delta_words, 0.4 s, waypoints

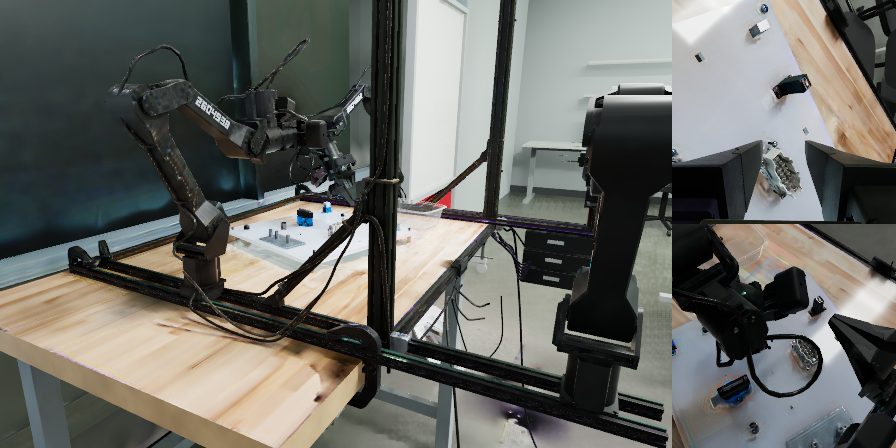R 45 257 1231, 41 74 -54, 11 -62 -78, 33. Camera 375, 0 26 97, 100 0 0

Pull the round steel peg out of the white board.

R left 90 down 7 away 5 tipnear 16 ccw 29 tipleft 25 open 1
